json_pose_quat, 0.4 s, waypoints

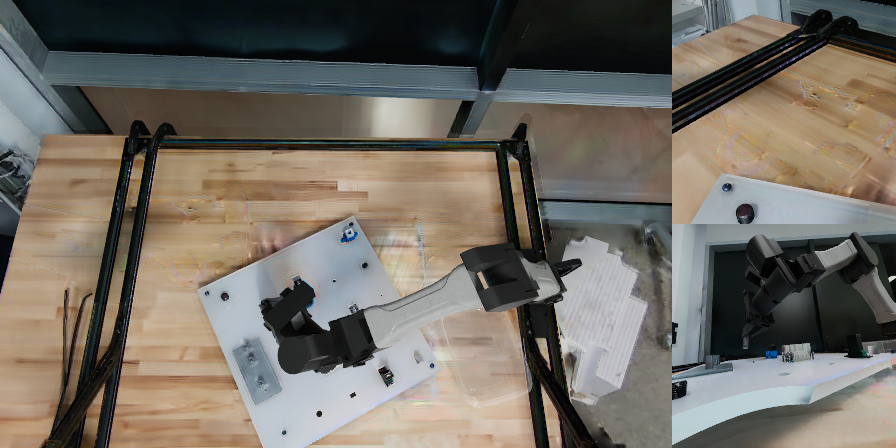R 569 59 110, 70 -65 -30, -70 -71 -10, 13. Camera 452 269 1052, -2 -38 -93, -100 0 2
{"arm": {"position": [0.569, 0.059, 0.110], "rotation": [0.185, 0.734, -0.332, 0.563], "gripper": 0.013}}

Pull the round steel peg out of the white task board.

{"arm": {"position": [0.569, 0.059, 0.106], "rotation": [0.188, 0.735, -0.330, 0.562], "gripper": 0.000}}
